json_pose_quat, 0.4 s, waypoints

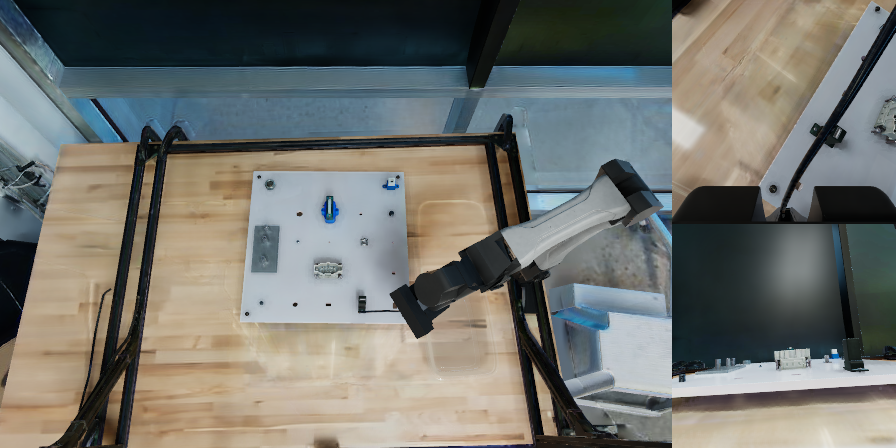R 278 93 103, 55 15 -82, 49 -85 17, 6. Camera 430 315 1083, 0 -39 -92, -100 2 -1
{"arm": {"position": [0.278, 0.093, 0.103], "rotation": [0.006, 0.915, 0.270, 0.298], "gripper": 0.006}}

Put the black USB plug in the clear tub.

{"arm": {"position": [0.224, 0.121, 0.121], "rotation": [0.001, 0.849, 0.486, 0.209], "gripper": 0.000}}
